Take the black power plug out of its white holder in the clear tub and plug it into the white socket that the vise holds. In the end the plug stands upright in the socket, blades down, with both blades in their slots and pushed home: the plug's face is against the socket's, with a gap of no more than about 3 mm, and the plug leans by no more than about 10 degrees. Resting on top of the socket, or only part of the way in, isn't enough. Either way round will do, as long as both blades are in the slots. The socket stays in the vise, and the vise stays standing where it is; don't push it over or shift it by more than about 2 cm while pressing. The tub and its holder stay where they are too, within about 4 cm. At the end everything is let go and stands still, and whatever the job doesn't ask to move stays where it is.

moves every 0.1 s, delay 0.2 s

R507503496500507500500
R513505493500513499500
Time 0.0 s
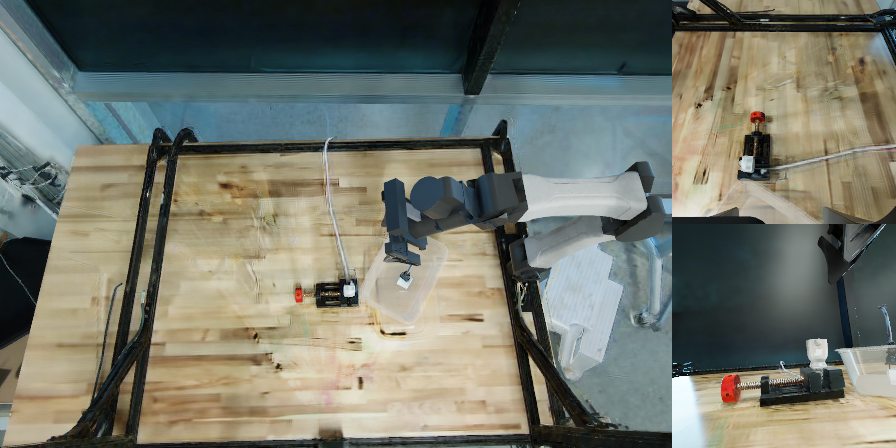C567 R526708325426567497498501600074

R522511489499521498500
R529520490499527496500
R532528492499531495500
R531529495499533496500
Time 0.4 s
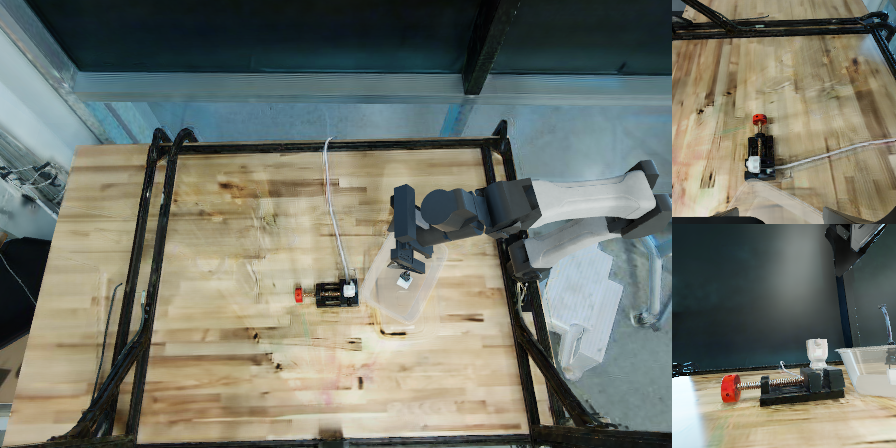C567 R530706321425566504506501600074

R530528497499535498500
R528527497499535499500
R524525498499536501500
R519525498500535502500
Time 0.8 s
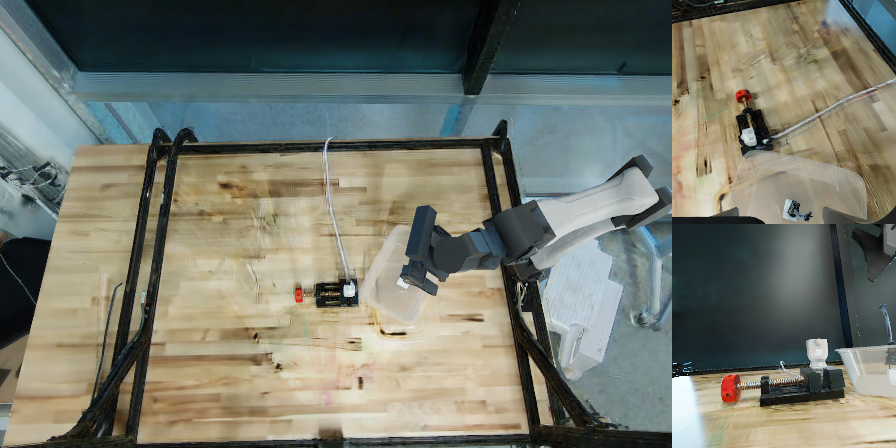C567 R540713315433571522532500595074

R513523498500532502500
R507518498499527504500
R500509499499519505500
R497503499499512505500
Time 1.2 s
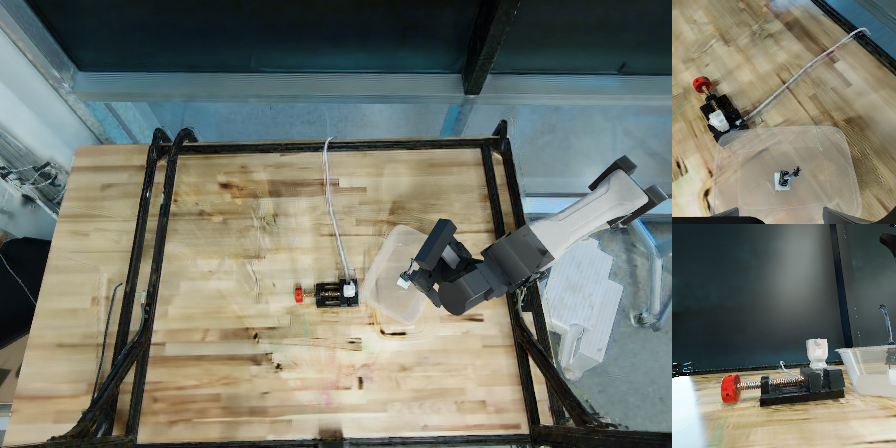C567 R548720314445572542557497582074

R496501499499507504500
R498501499500504502500
R499502500
R499503500
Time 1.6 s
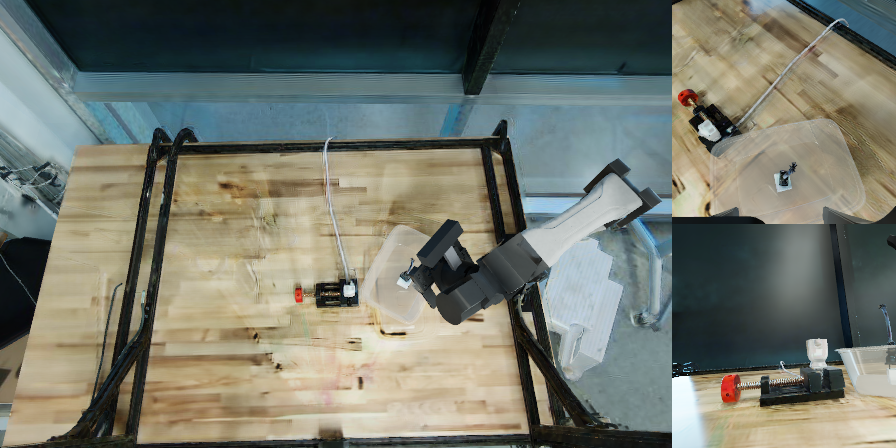C567 R548721314447571547567501574074

R500503500
R500502500
hold
hold
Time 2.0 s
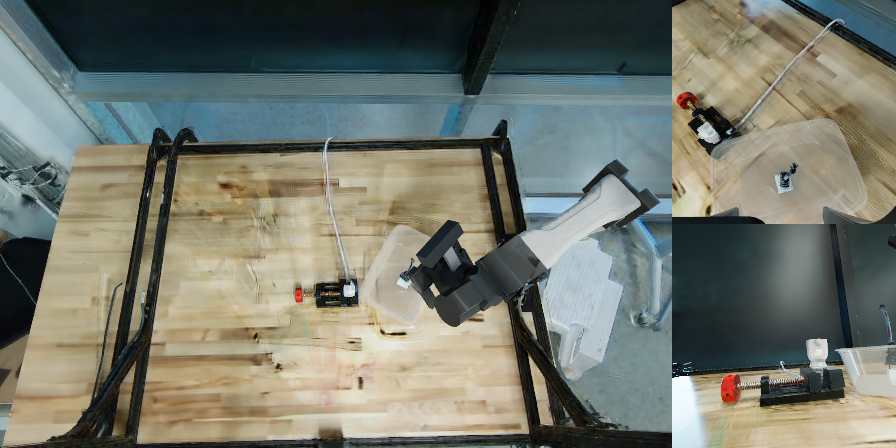C567 R548721314448570548568501573074

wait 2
R499512502500500500493
R499524505500500500493
R499540509501501498491
R503549514502501496495
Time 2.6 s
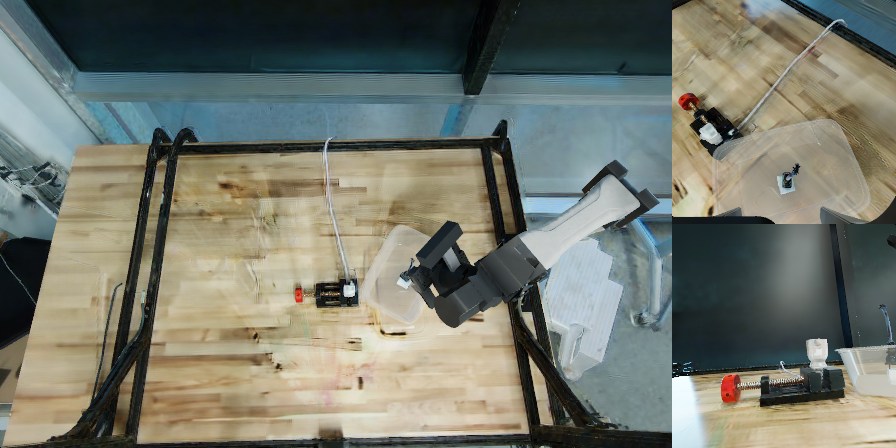C567 R547722313446570547569503573067

R501550516502500496489
R501551516503499494500
R503543514503499493489
R505536511503498493500
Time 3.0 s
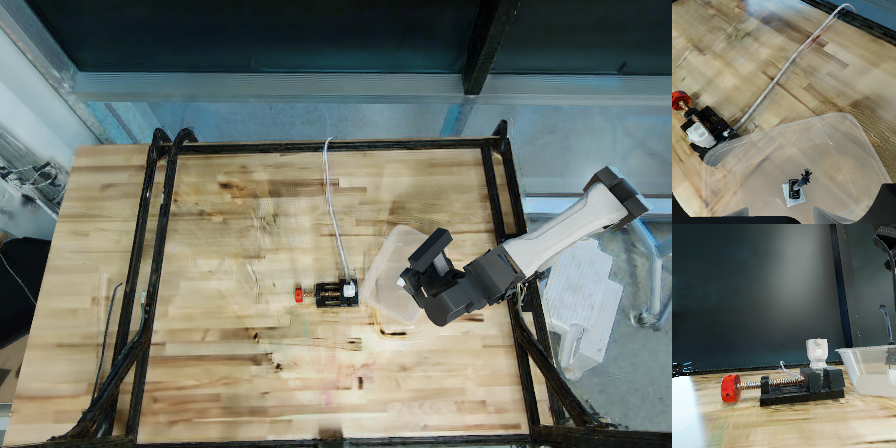C567 R543735315445568548570506571053

R507524508501498494500
R508516506501498495500
R508512504500498495500
R507510502500499496500
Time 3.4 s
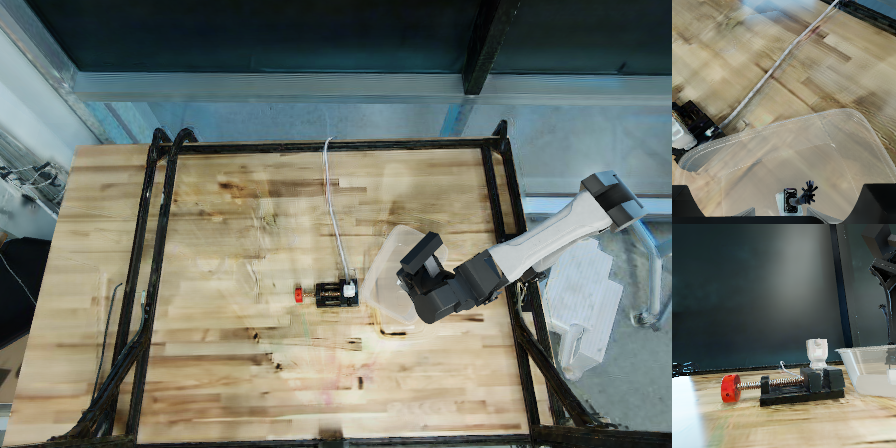C567 R542743318446568550570503571045

R507510502500499496500
R507510502499499496500
R506509502499499496500
R504506501
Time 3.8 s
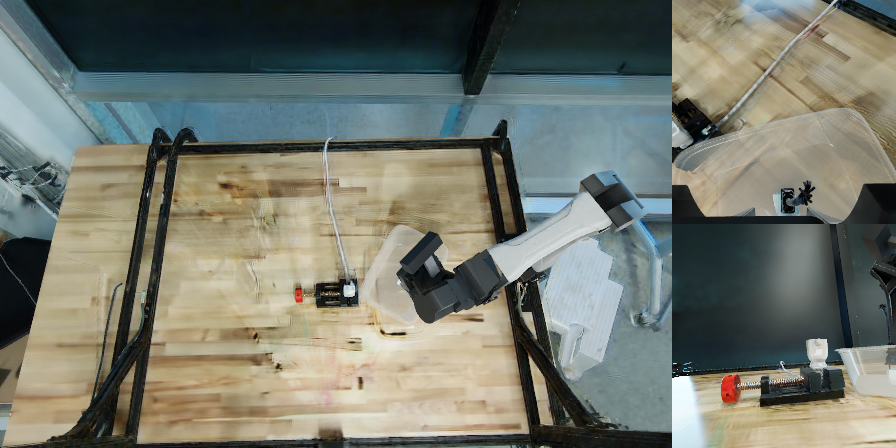C567 R543744318447569550570502572045

R501502500
hold
hold
hold
